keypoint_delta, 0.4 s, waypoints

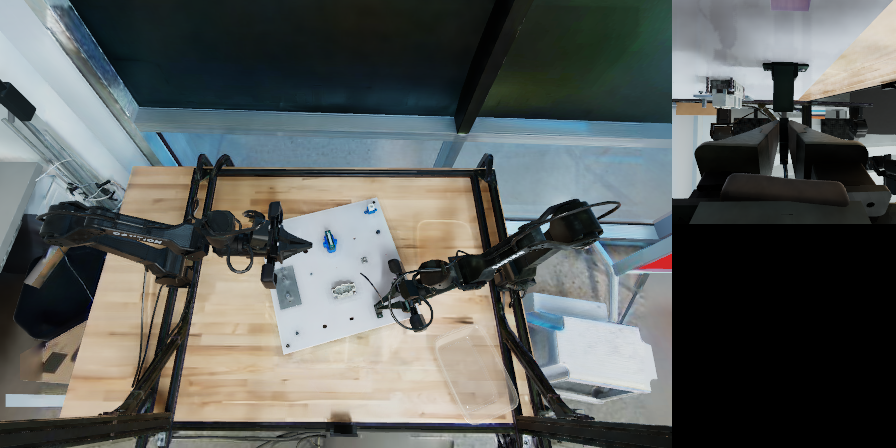R 119 942 222, -85 45 -25, 28 0 -96, 7. Camera 1028, 0 90 44, 100 0 0

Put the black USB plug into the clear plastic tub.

R499493499502499494498499508
